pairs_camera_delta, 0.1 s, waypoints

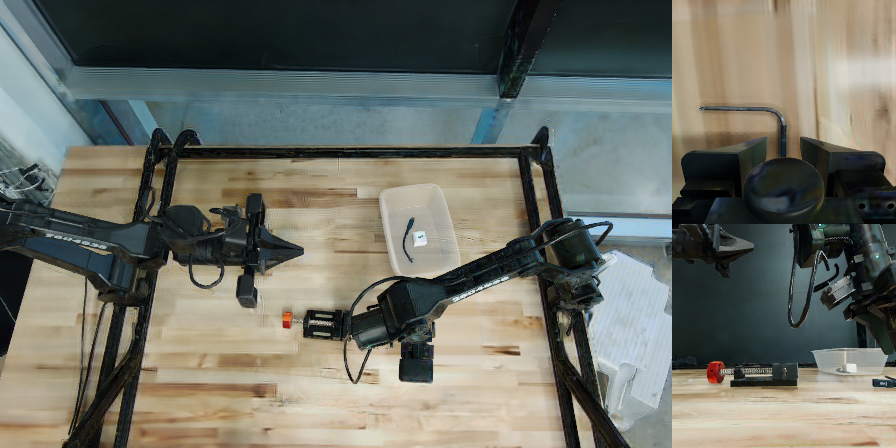R 167 227 977, 22 44 87, -9 90 -43, 30. Camera 1042, -2 -43 -90

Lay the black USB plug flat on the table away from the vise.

position x=+58 y=-10 z=-54 rotation rx=+1.8 ry=-19.3 rz=+9.5 grip=+15
